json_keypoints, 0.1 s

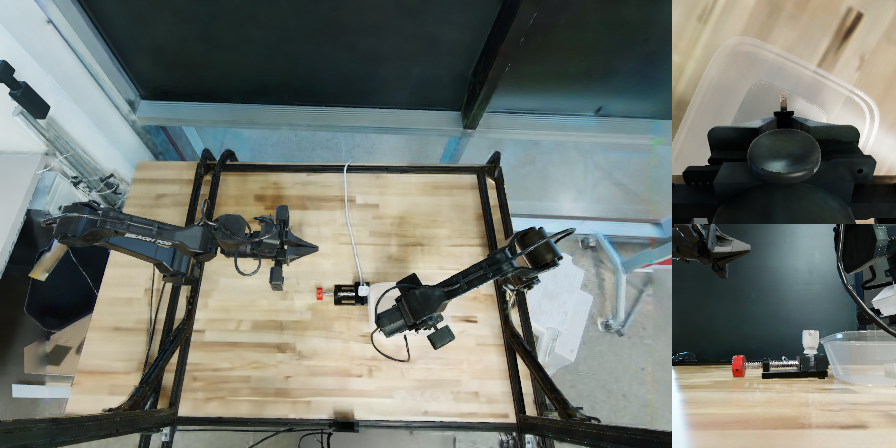R 246 96 36, -27 -15 -95, -48 88 0, 13. Camera 482 298 1030, 1 -42 -91, -100 -2 0
{"arm": {"points": [278.6, 113.4, 150.0, 253.9, 81.4, 35.8, 238.3, 110.2, 35.8]}}

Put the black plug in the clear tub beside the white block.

{"arm": {"points": [277.7, 113.5, 136.8, 250.0, 86.9, 22.7, 240.5, 104.5, 22.7]}}
